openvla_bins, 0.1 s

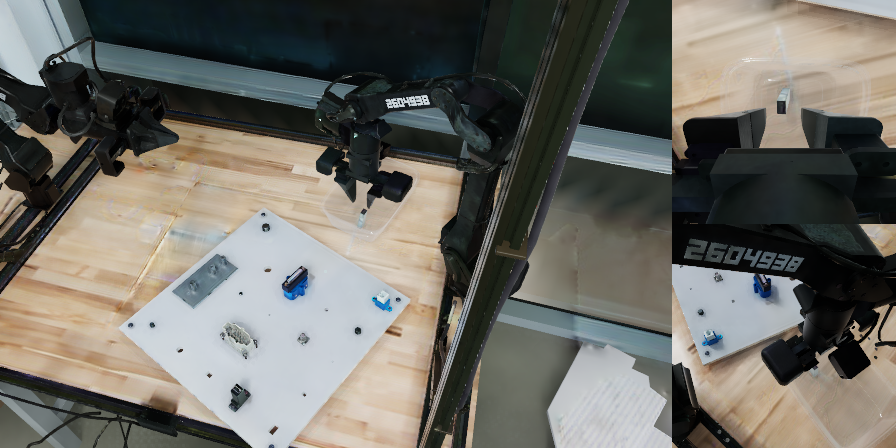R 52 -47 1118, 0 67 74, -87 -36 33, 32. Camera 905, -1 -66 -76

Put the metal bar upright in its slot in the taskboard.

128 128 129 128 129 128 102
